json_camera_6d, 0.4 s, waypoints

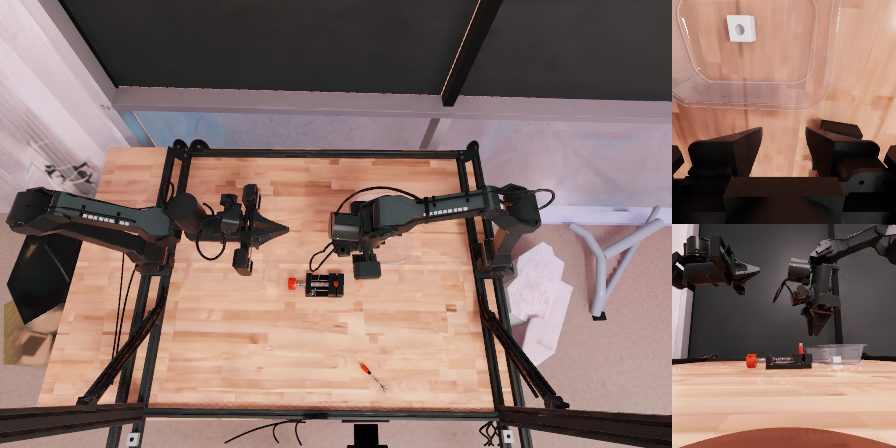R 56 57 983, -20 27 94, 6 96 -26, 48. Camera 1017, 4 -41 -91
{"arm": {"position": [0.056, 0.057, 0.983], "rotation": [0.979, -0.006, 0.204, 0.060, 0.964, -0.259], "gripper": 0.048}}

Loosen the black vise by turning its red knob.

{"arm": {"position": [-0.071, 0.144, 0.955], "rotation": [0.935, 0.036, 0.352, -0.007, 0.996, -0.086], "gripper": 0.049}}
